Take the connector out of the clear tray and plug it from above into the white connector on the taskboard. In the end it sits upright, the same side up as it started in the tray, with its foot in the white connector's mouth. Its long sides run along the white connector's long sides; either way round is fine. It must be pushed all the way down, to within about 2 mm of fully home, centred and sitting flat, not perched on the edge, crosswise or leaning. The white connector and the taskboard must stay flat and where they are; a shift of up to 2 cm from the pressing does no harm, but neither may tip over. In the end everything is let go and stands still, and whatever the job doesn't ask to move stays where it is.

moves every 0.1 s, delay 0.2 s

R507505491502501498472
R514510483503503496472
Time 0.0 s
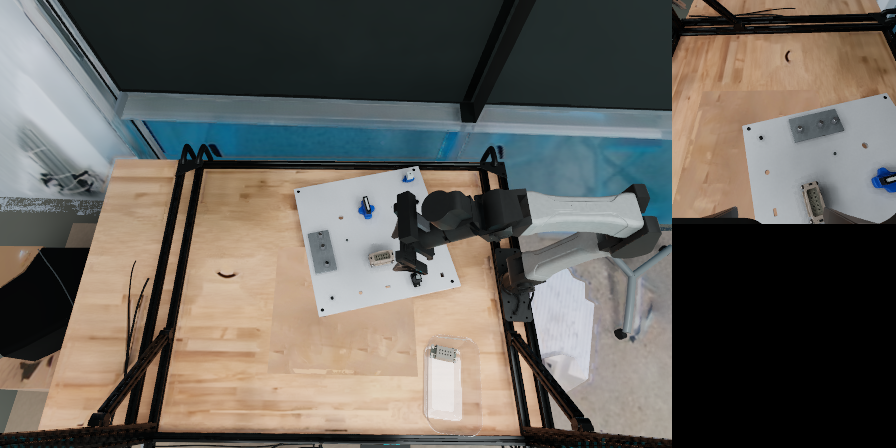C566 R535708327426568500503503600074

R528519468506506492485
R541531459508509487506
R552544458510513481500
R558552464512517478500
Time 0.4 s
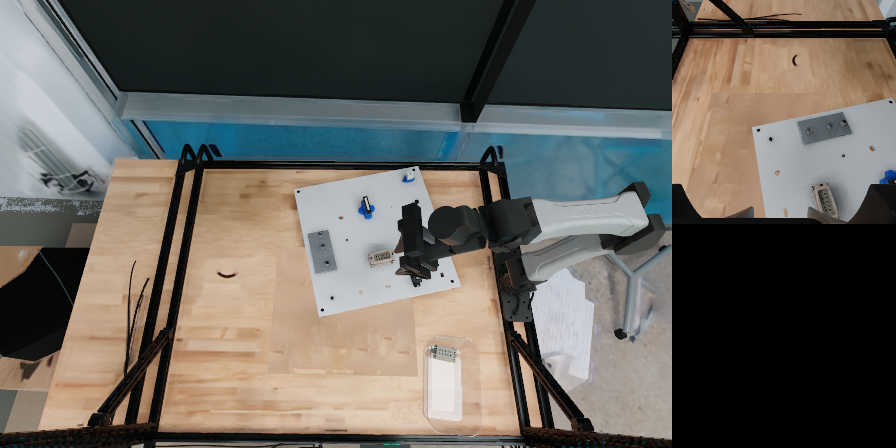C566 R538706315425566501501500600047

R559554470515519477500
R558555472517520477500
R556553473518520479500
R553545473517519483500
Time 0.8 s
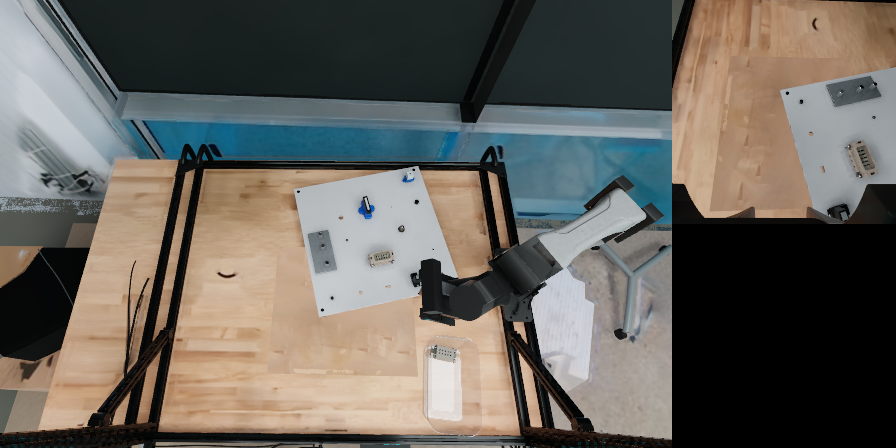C566 R553718296438578511507492599045

R547538475514517488500
R543536477512515491500
R535533484509513494500
R529530488508510496500
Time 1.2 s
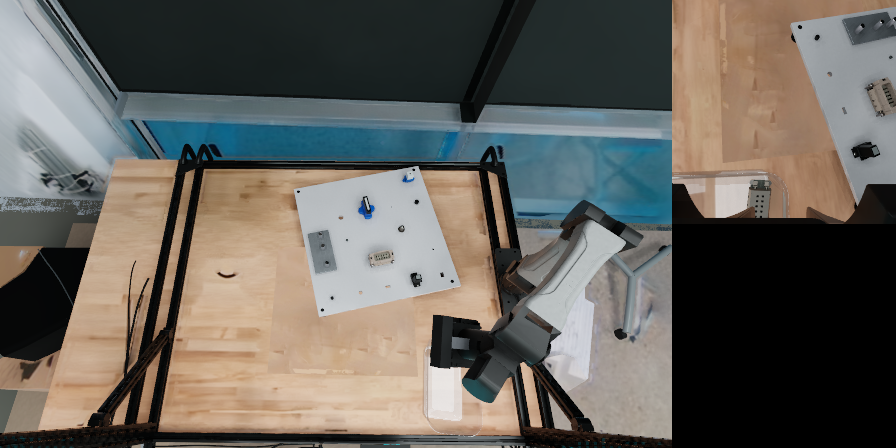C566 R567732282452584525514479597045

R519521496506508498500
R514516501506505499500
R509511506506504499500
R508510509507502498500
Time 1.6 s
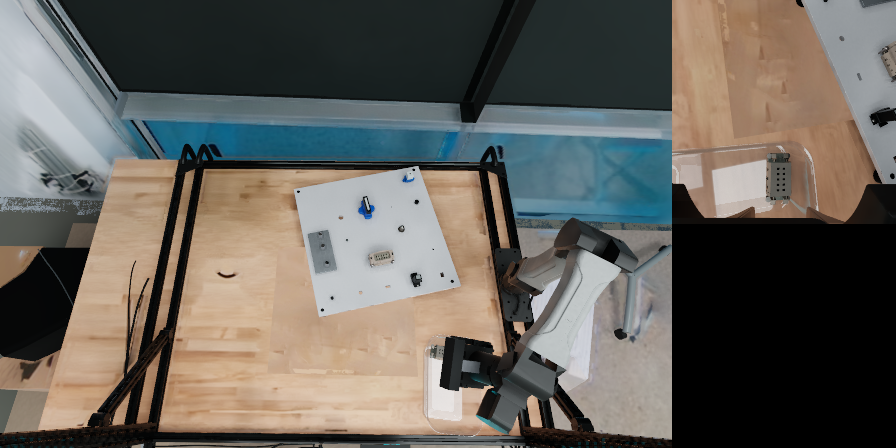C566 R572738275455585529520478595045

R507509510507501497500
R507509511508501497500
R507509511508501497500
R507509511508500497500
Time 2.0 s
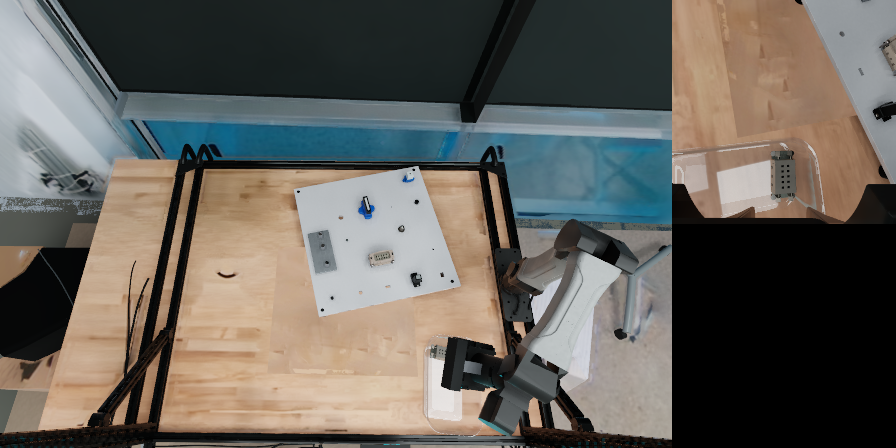C566 R573738275455585529522479595045

R506507510507500498500
R505504509505500498500
R503503508504500499500
R502503506503500499500
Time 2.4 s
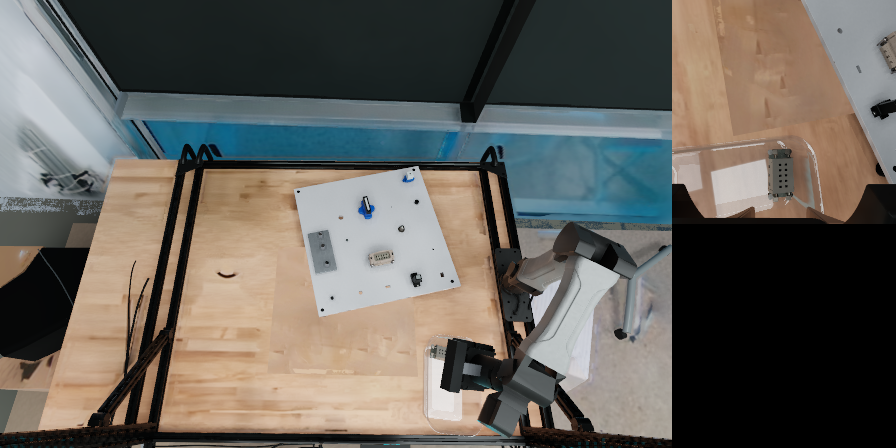C566 R574739276456584532522475594045

R501503504
hold
hold
hold
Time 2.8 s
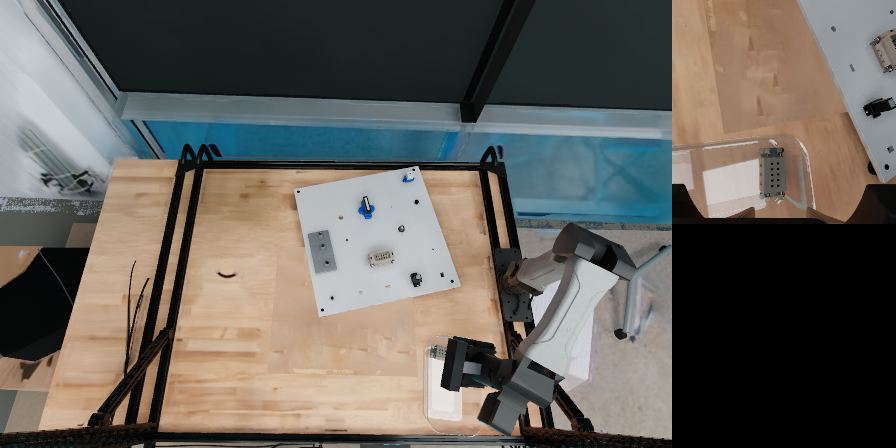C566 R574740277457583535522472593045

hold
R497505500
R495511501
R492517502499498500500
R489520499498498501500
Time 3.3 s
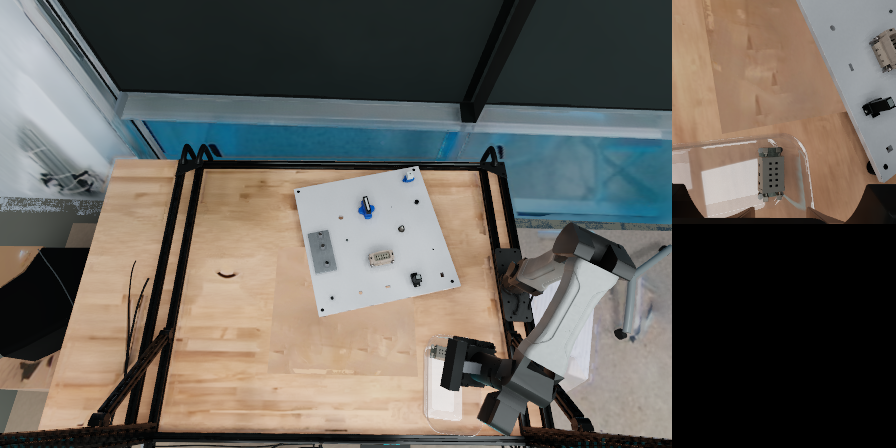C566 R575741278458583536522470593045

R485520496496497502500
R483519495496498502500
R484516494495498502500
R485515494496498502500
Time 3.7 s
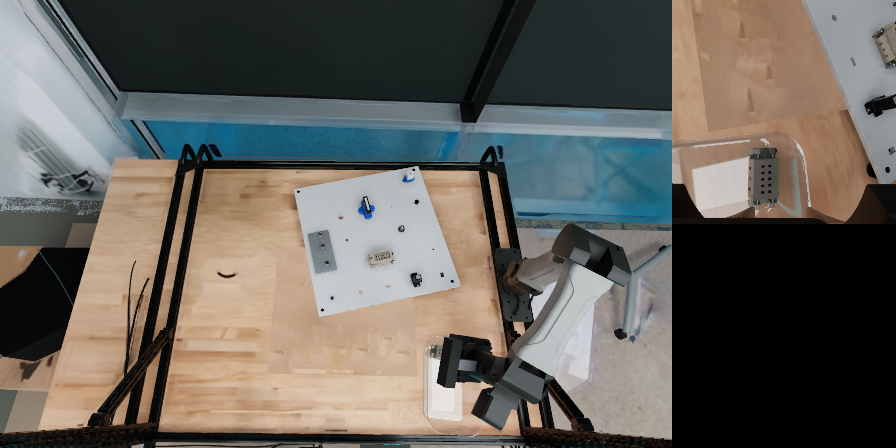C566 R575747281459583537520468593045

R488513496496498502500
R490512497496499502500
R491512497496499502500
R491511496496499503500
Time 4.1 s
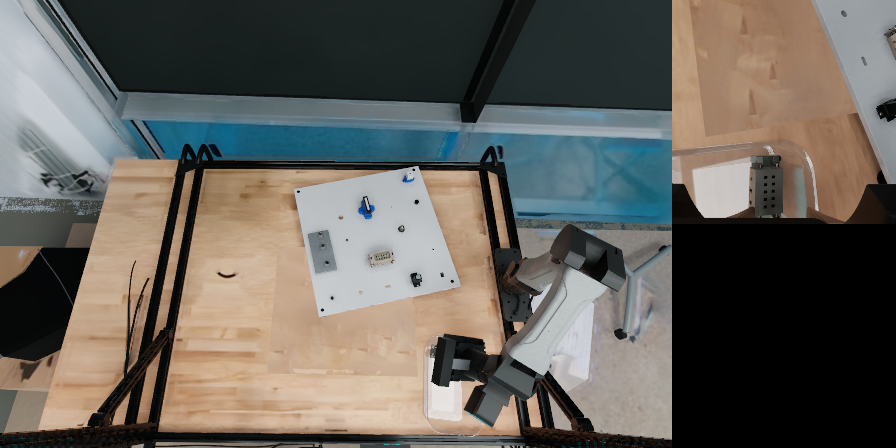C566 R573752282459583537519469593045

R491511496496499502500
R491514496496500502500
R492517496496500502500
R492519496496501502500
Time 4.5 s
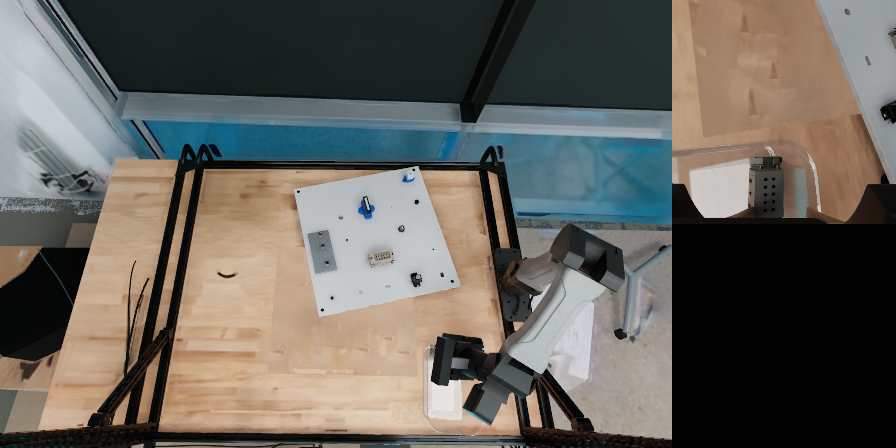C566 R573753282458583536518469593045

R492520495496501502500
R492523495497501501500
R493526494497501501500
R493525494496501501500
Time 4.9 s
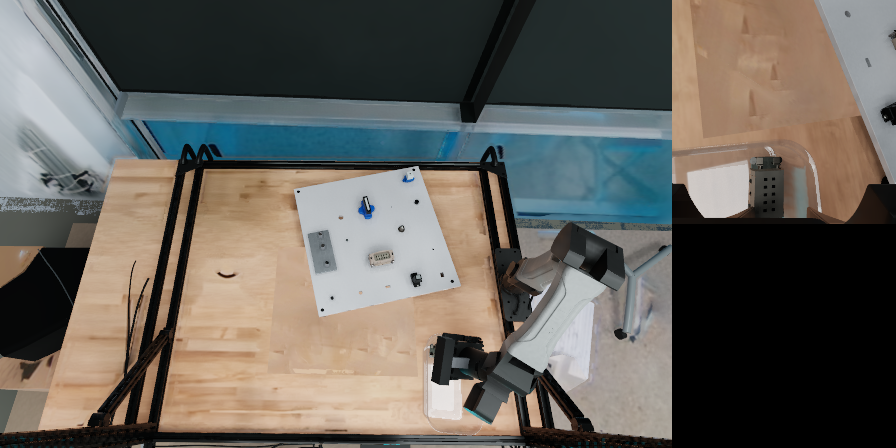C566 R573753282457583536518469593045

R493525494496501501500
R493524492496501501500
R493524492495502500500
R493524492495502500500
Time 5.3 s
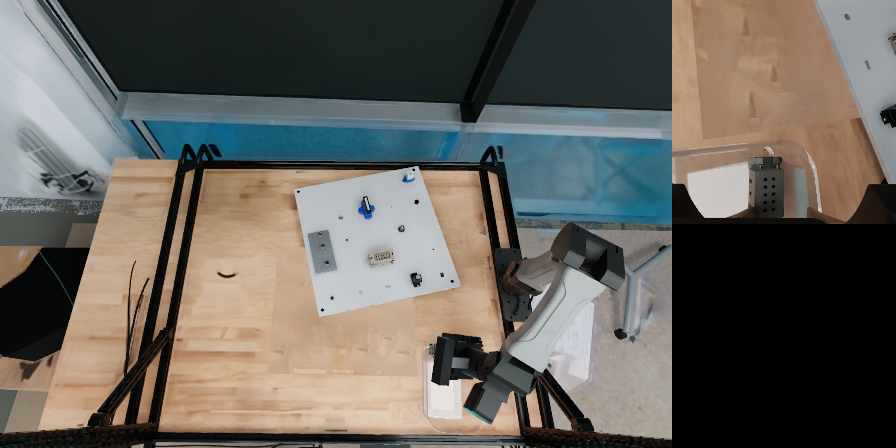C566 R572753282456582536518469593045

R494524492495502500500
R494524492495502500500
R494524492495502500500
R494524492495502500500
R494524492495502500500
R494524492495502500500
R495524492495502499500
R495524492495502499500
R500500500500500500500
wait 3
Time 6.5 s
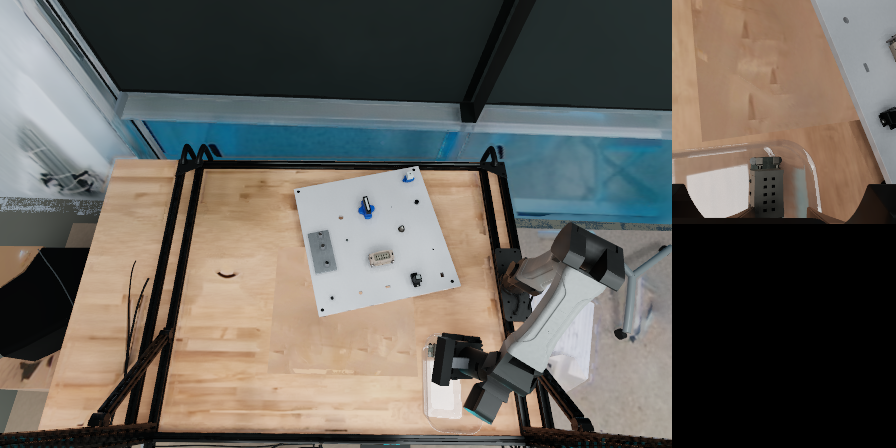C566 R572753283455581536517468593045

hold
R499500500
R499499500
R498498498
R497498497498500499500
R495498495497500499500
R494499494496500499500
R493499493496500499500
R493499493495500498500
R492499492495500498500
R491499491494500498500
R491499490494500499500
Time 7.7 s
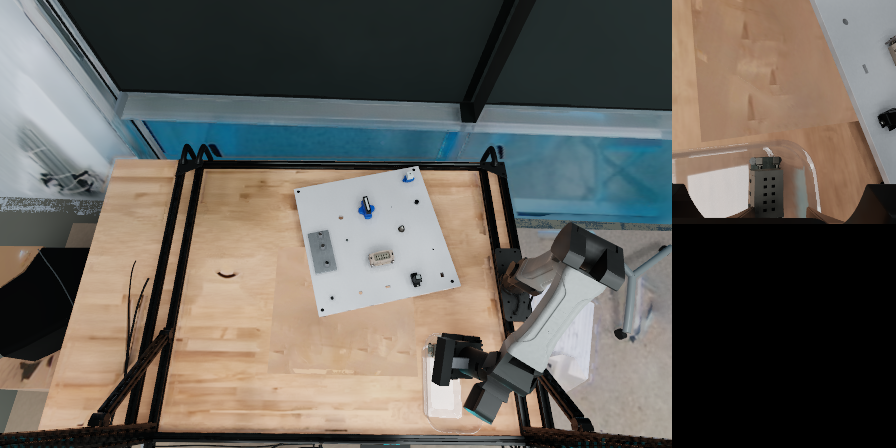C566 R572752283455581536517468593045

R492499490494500499500
R492499489494500499500
R492499489494500499500
R492499489494500499500
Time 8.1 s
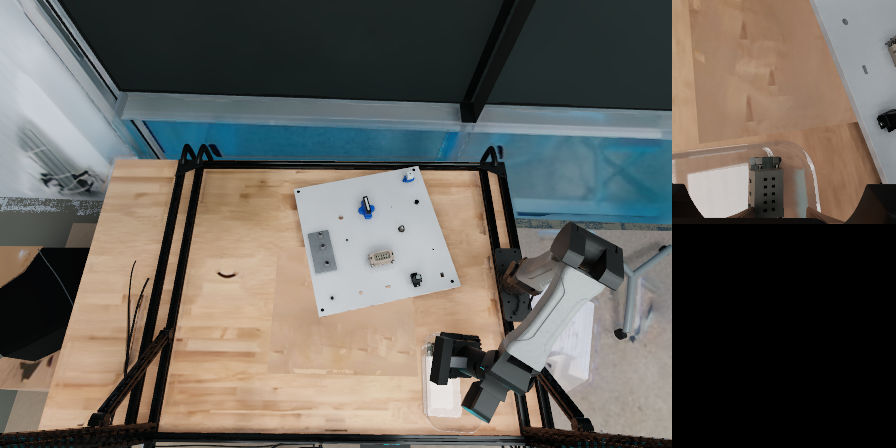C566 R572752283456582536517468593045

R493499489494500499500
R493499489494500500500
R495499489495500501500
R496499491496500501500
R498499495
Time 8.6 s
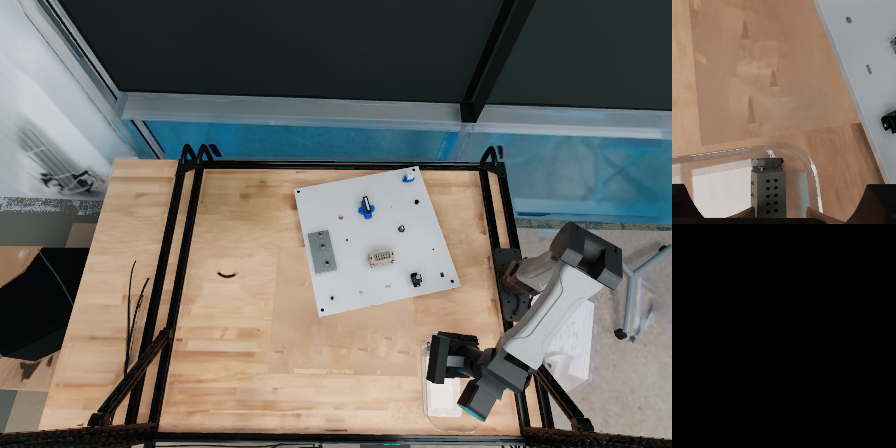C566 R570753282457584534517471594045

hold
hold
R501499502
R501499502
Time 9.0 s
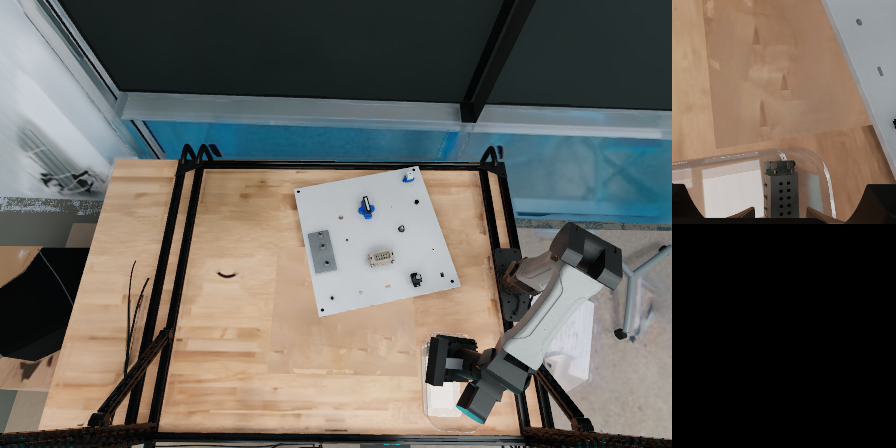C566 R569752280456584531517474595045

R501499502
R501499502
R501499502
R501499502
R501500502
R501500503
R501500503
R501502504502499500500
R501504505502498500500
R500506506
R500508508
R500510508
R499512508
R498512506
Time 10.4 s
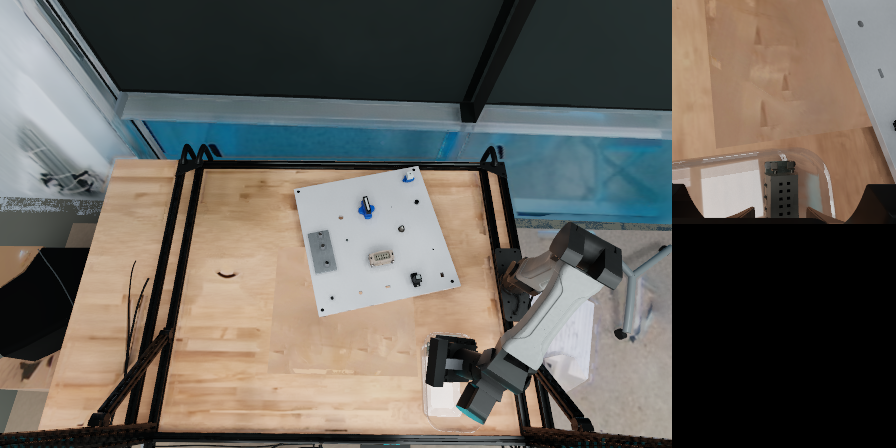C566 R570753281457584532515472595045

R497513504
R497514503
R498514503
R498515504
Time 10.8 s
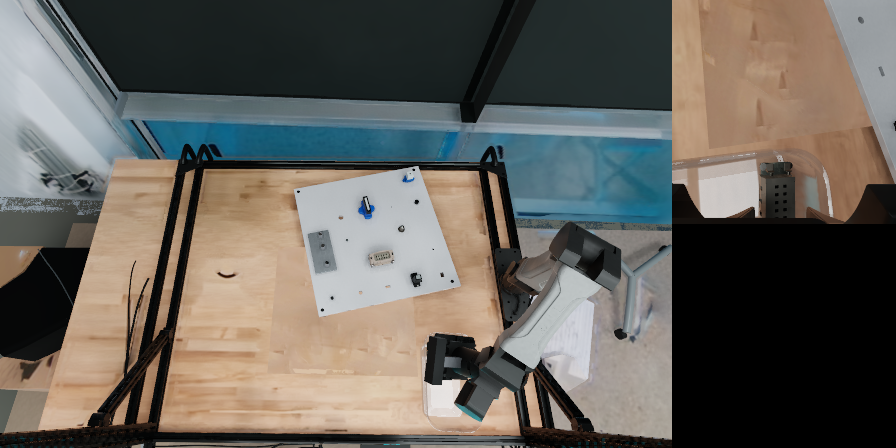C566 R569755282457584532515472595045

R498515504
R498512503
R498510503
R498507503
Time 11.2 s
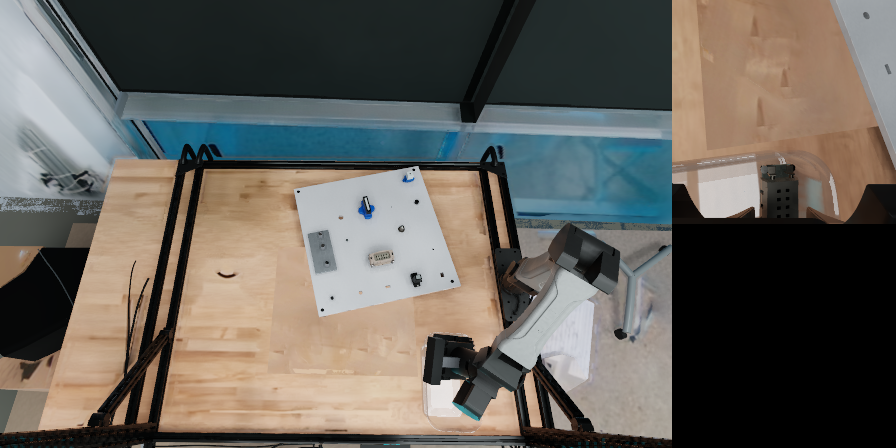C566 R569757282457584532515472595045

R499507504
R499507504
R499507504
R499505503
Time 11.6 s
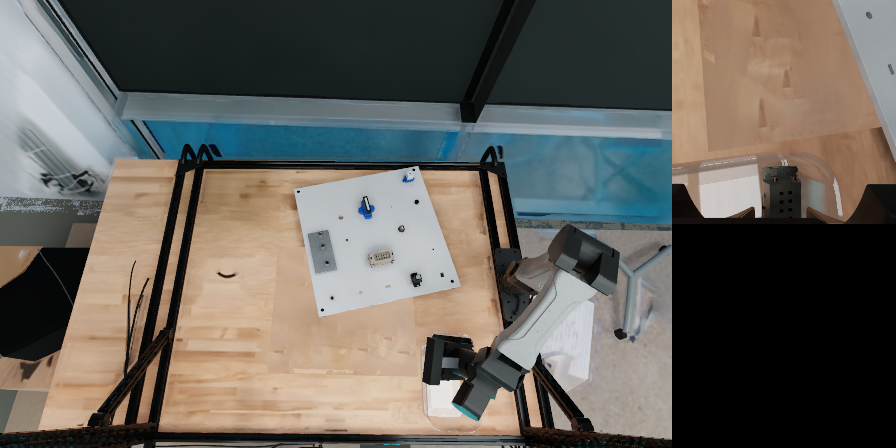C566 R569758282456584532515472595045

R499503503
R499501502
R500501502
R500500502
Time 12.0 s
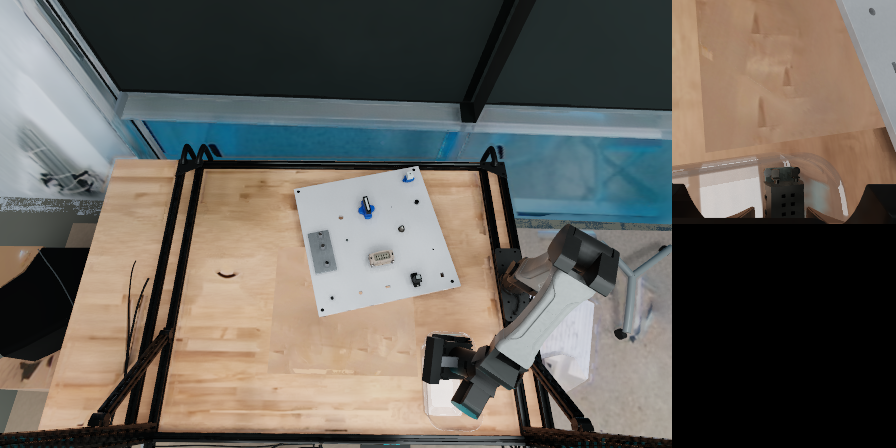C566 R569759282456584531515473595045

hold
hold
hold
hold
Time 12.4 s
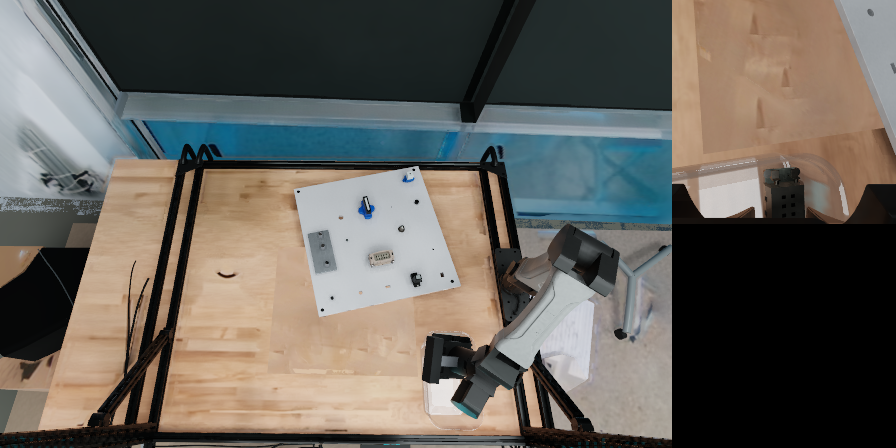C566 R569759282455584532515472595045

R500500501500500500460
R500500500500500500460
R500499500500500500467
R500499499500500500469
R500499499500500500469
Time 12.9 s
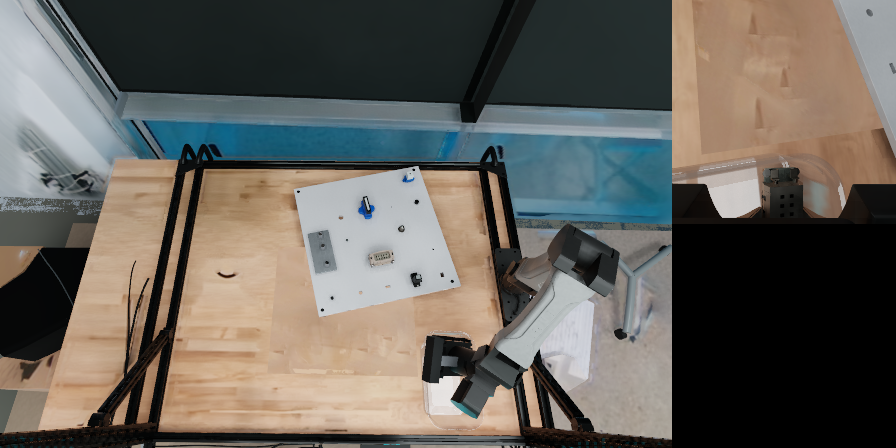C566 R569759283455584532516472595032

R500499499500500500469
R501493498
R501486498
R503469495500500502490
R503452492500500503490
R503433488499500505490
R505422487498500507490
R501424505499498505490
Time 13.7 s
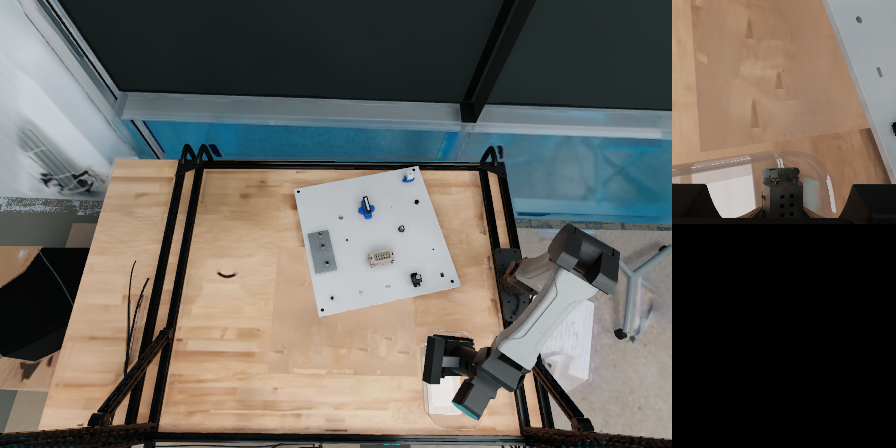C566 R568751281455583534515470594032

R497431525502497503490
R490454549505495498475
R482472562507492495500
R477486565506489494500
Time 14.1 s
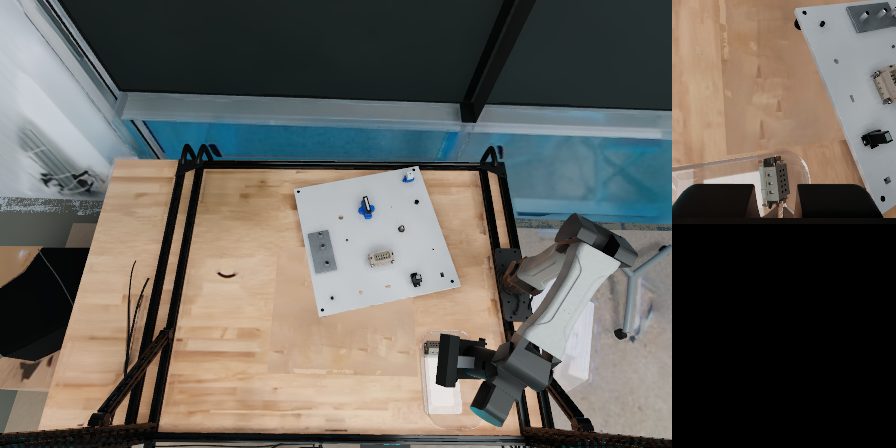C566 R566732283450581531515473595000

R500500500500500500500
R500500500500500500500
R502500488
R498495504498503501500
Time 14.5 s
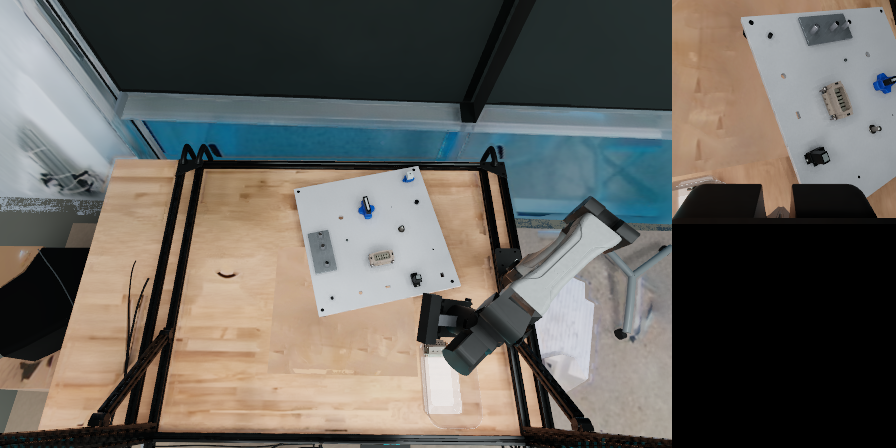C566 R563731296453581536512466593000

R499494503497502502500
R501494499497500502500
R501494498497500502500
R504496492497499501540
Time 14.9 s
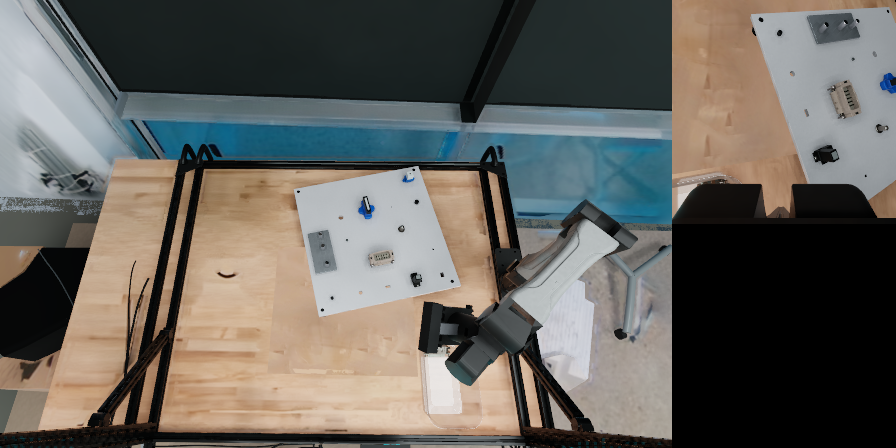C566 R562731297454581537514466593000

R507498486496498501540
R512503475495497501538
R518508465494496500517
R520515462493496500500
R519522463494497498500
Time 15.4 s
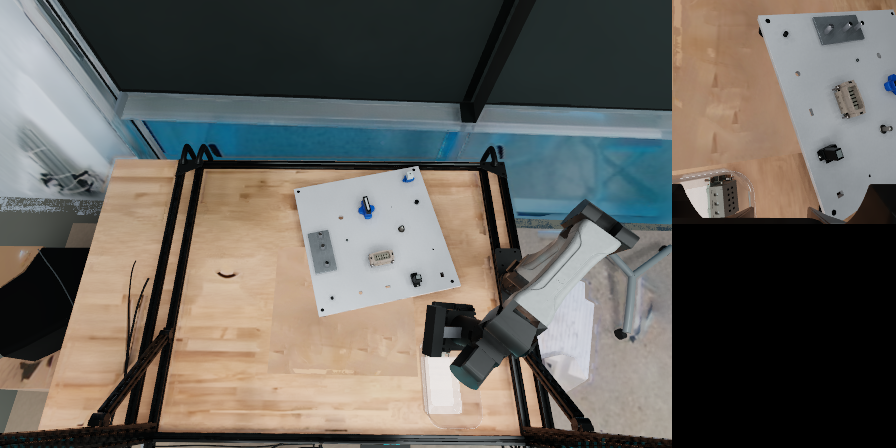C566 R564731292451581533511468594046

R515528469494499498500
R512530473495499497500
R509526478495500498500
R506521480495500499500
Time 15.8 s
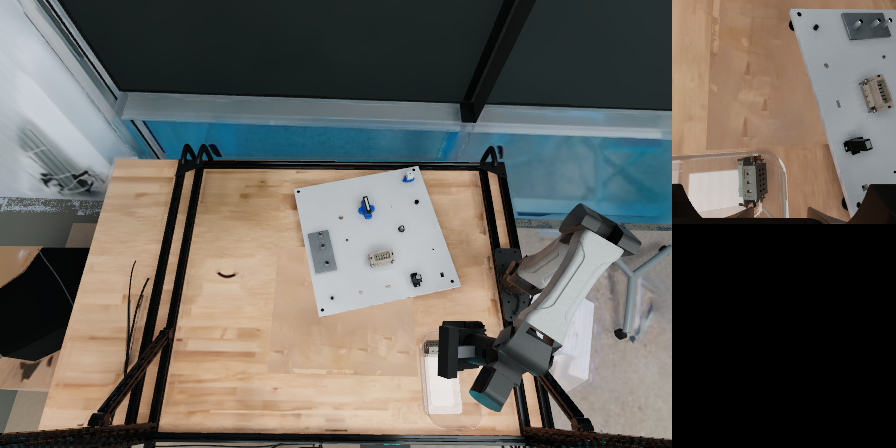C566 R569736285450582529507470595046

R505515484495500499500
R504511487496500498500
R504509489496500498500
R504509490497500498500
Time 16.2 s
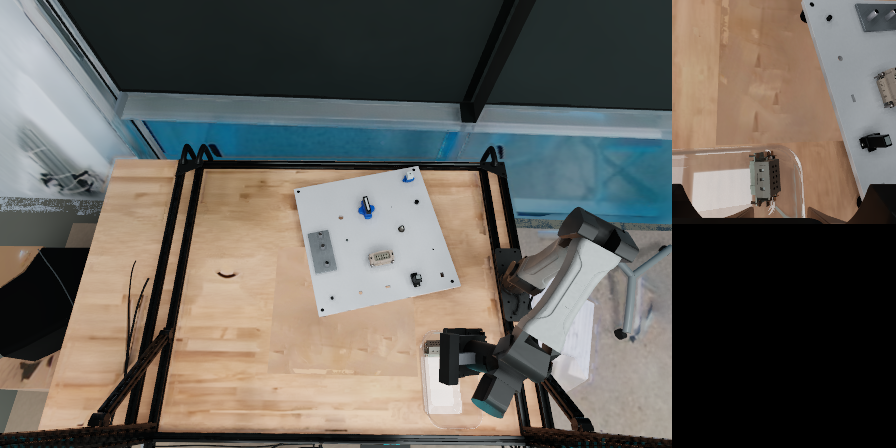C566 R569739283450582528507472596046

R504509491497500498500
R505508492498500498500
R505507493
R503505495
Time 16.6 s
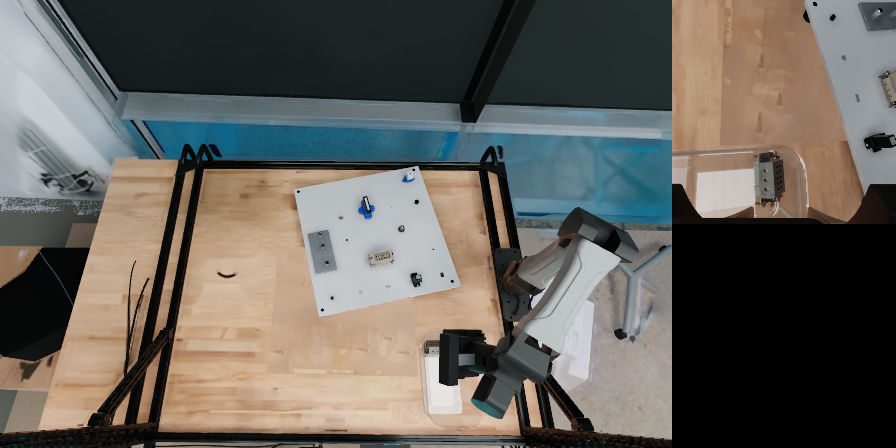C566 R569740281450583526507473596046

R502503498
hold
hold
hold
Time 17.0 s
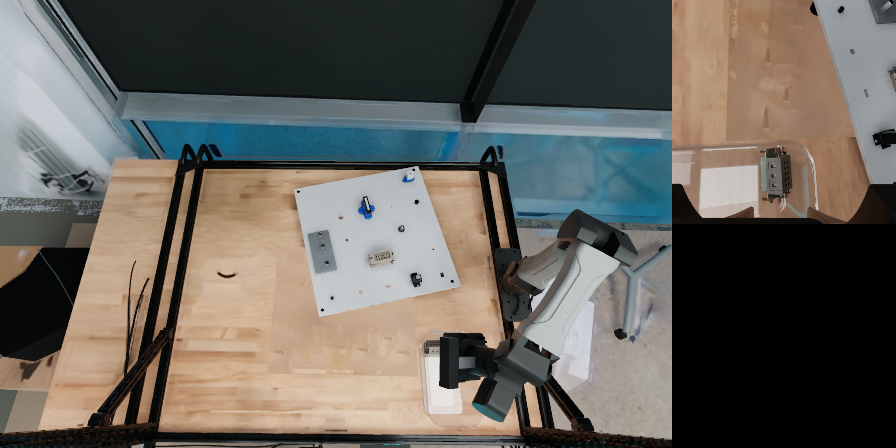C566 R570741280451583526506474596046

hold
R497504499501496499500
R494509497502492499500
R492515497502492499500
R490518497502494499500
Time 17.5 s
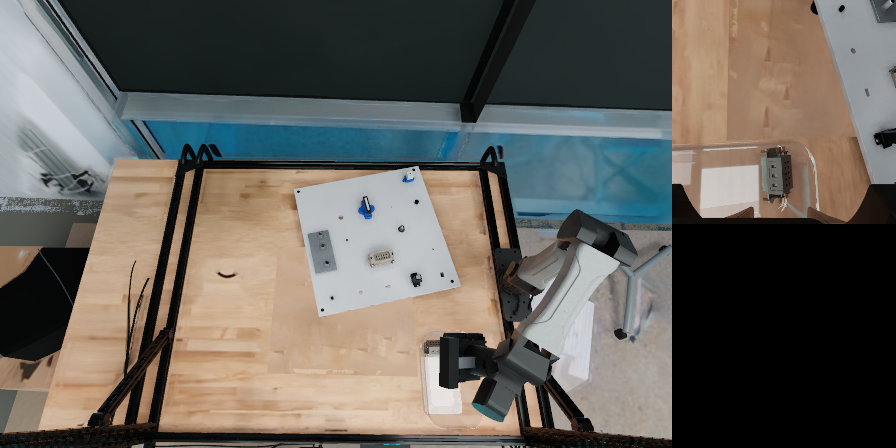C566 R570742280451584525505474597046

R488519498501496499500
R488518498
R488516501
R489514502
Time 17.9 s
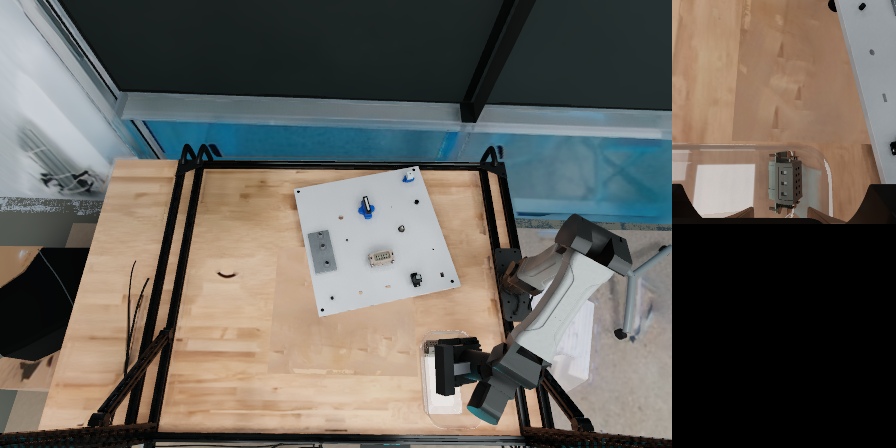C566 R569748279451584524500473596046

R491509502
R492508502
R493507502
R494506503
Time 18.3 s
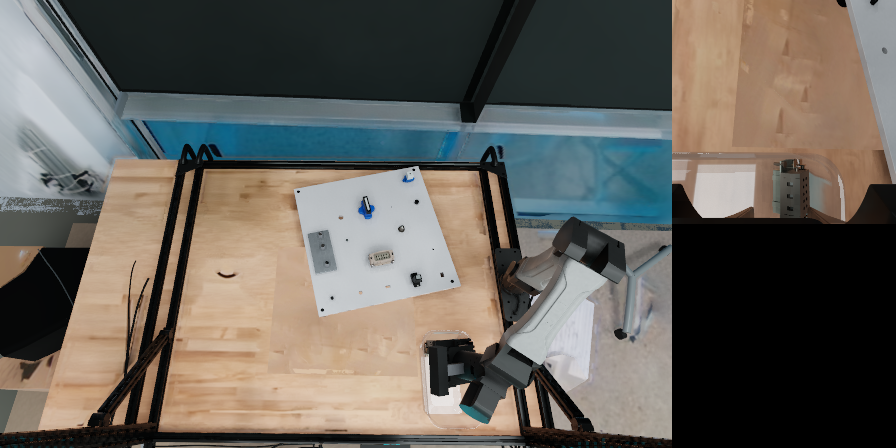C566 R567752278451584523499474596046

R495507505
R495508506
R496506506
R496506505
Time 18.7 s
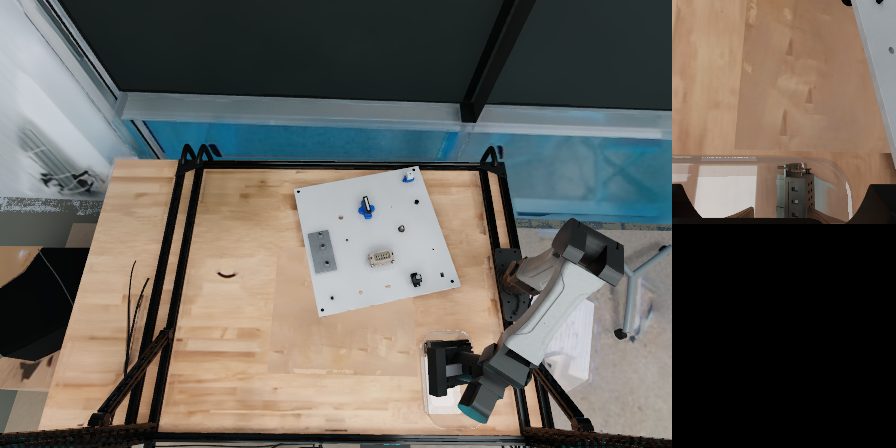C566 R567754278450584522499474597046

R495506505
R495505505
R495505504
R495503502
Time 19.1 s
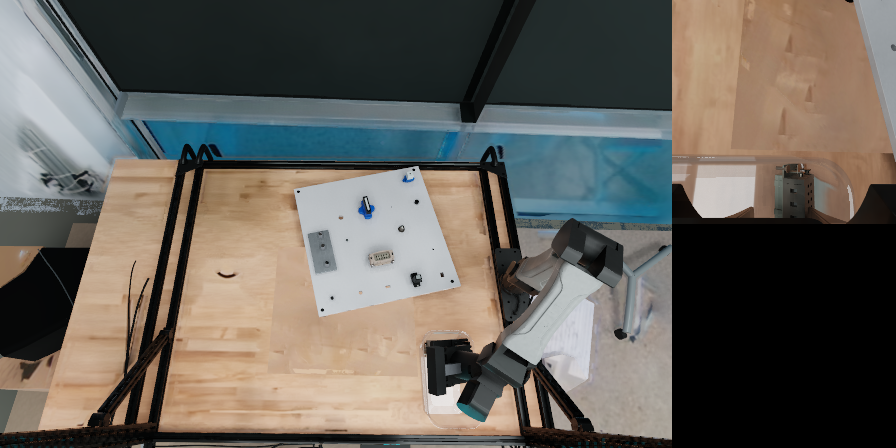C566 R567756279450584523499473596046

R495502502
R495502502
R495502502
R496502501
R498501501
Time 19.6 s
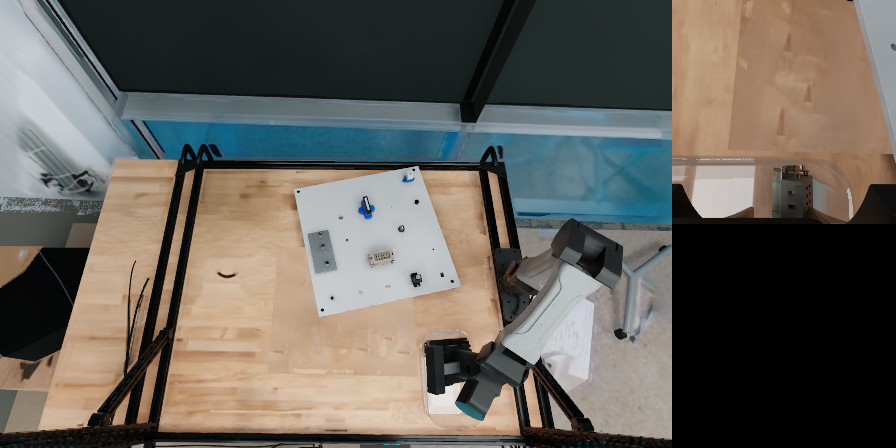C566 R566756280451584523499473596046

hold
hold
hold
hold
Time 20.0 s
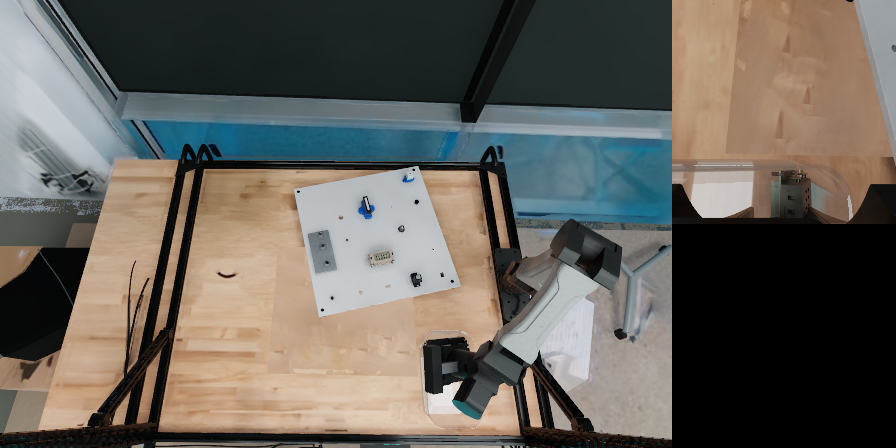C566 R566756280451584523499473596046

hold
R500499498
R500499496
R500498494
R500497492
R500497489
R500495487
R499492484
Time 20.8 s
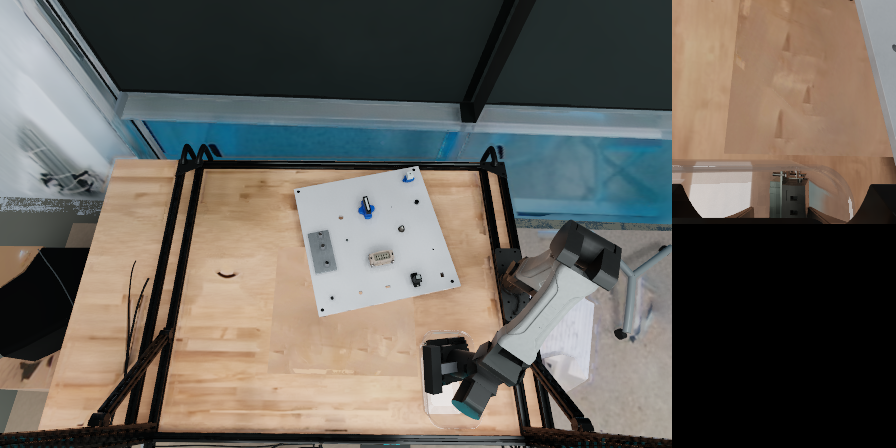C566 R566758280452584525498471596047

R499490483
R501491484
R502492486
R502492490
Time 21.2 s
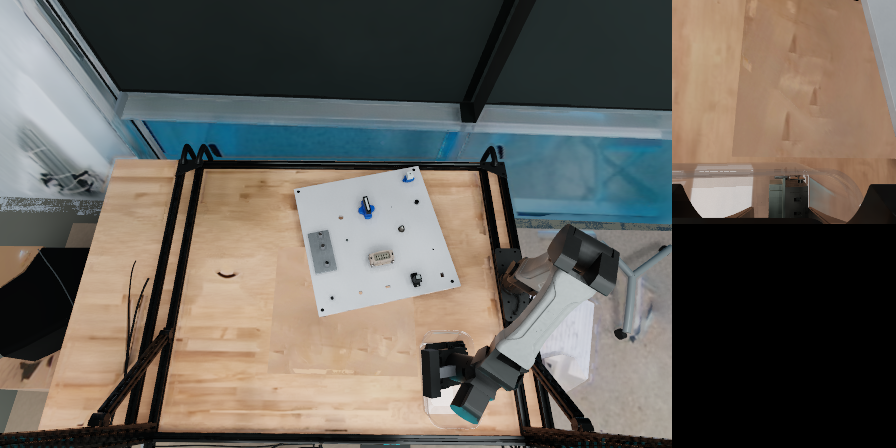C566 R565758277451584523499473596047

R503492492
R503492494
R503492495
R503492495
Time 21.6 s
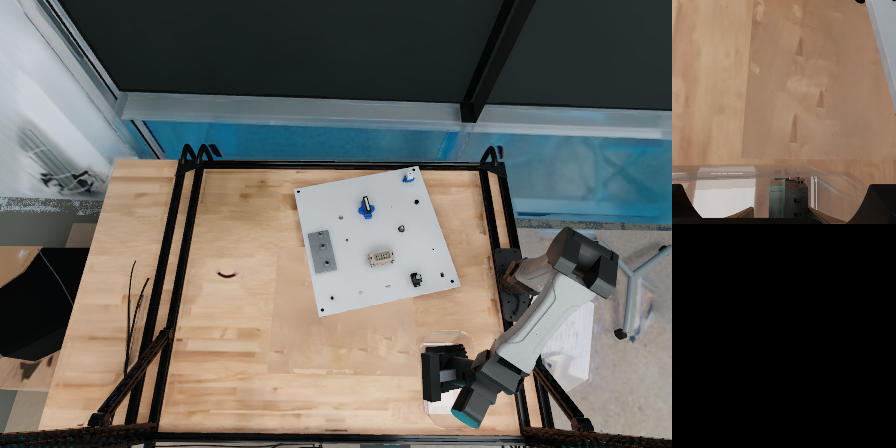C566 R565758276451584523499473596047

R503492495
R503493496
R503496500
R502498503
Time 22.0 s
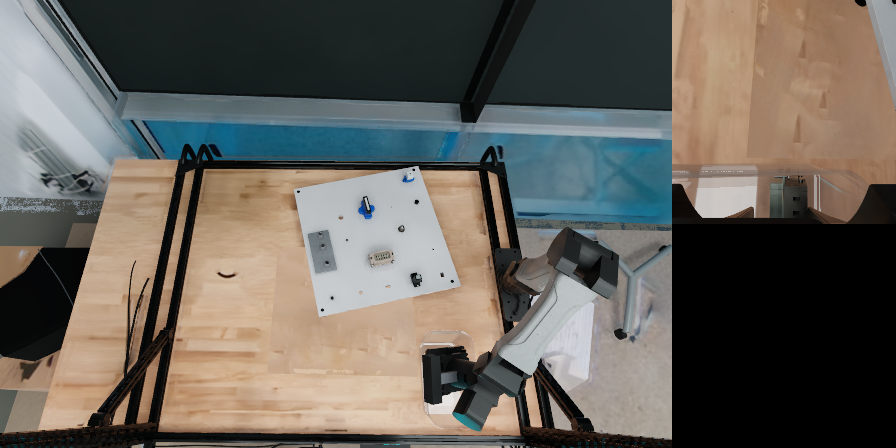C566 R565756274450584522499474597047

R501500504
hold
hold
hold
